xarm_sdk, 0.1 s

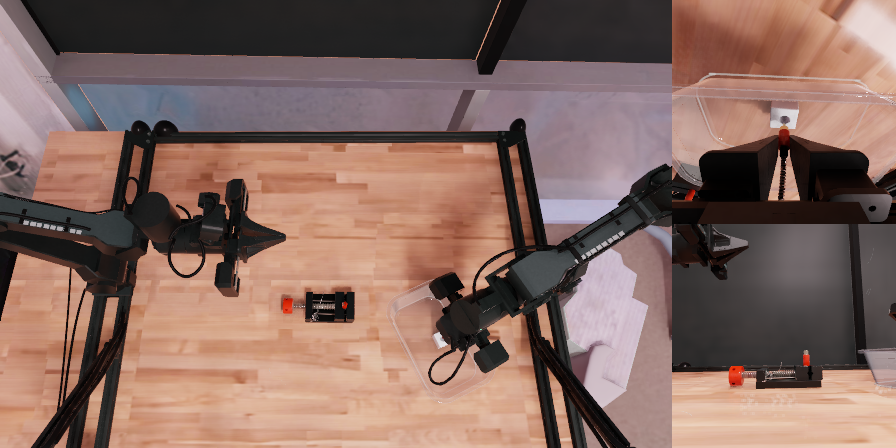R 222 119 55, 34 18 -92, -47 88 0, 10. Camera 480 321 1035, -4 -41 -91, -100 1 4
arm.set_servo_cartesian([222.1, 119.1, 55.2, -179.9, 22.9, -152.2])
arm.set_gripper_position(108)

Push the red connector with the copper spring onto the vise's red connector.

arm.set_servo_cartesian([229.7, 116.7, 83.8, -180.2, 23.0, -153.3])
arm.set_gripper_position(0)
